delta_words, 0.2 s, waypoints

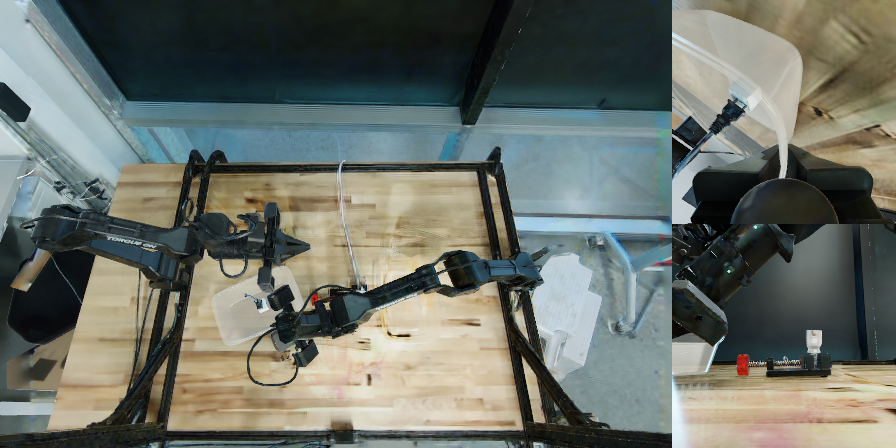R -159 959 172, -73 68 8, 38 50 -78, 5. Camera 1019, -1 90 43, 100 1 0

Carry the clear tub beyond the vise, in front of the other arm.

R left 5 down 6 away 10 tipaway 1 close 5
